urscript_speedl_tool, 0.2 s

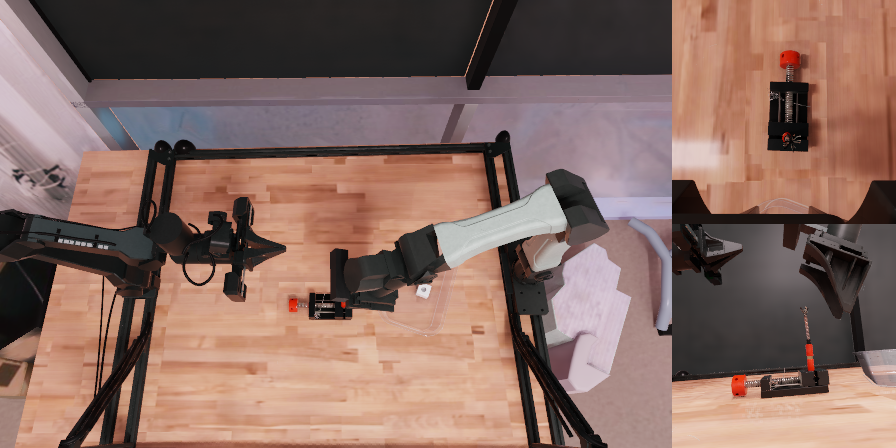R 78 950 240, -41 91 -1, -1 0 100, 42. Camera 1080, 0 92 39, 100 0 0

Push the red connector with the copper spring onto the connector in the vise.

speedl(in_tool([-0.004, 0.000, 0.003, 0.00, -0.02, 0.00]), a=5)
rq_move(111)
